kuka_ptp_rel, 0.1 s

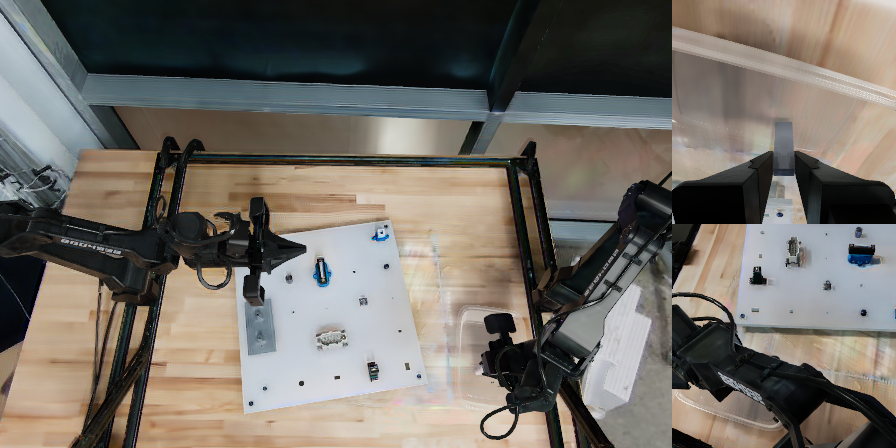R joints 57 70 32 -36 18 45, 164 158 50, 40 5 -92, -16 99 -2, 16. Camera 484 302 1043, 0 -42 -91, -100 -2 1

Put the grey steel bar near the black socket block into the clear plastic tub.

PTP_REL {A1 0.09, A2 -0.05, A3 0.51, A4 -0.78, A5 0.16, A6 -0.35}
GRIP(36.4)
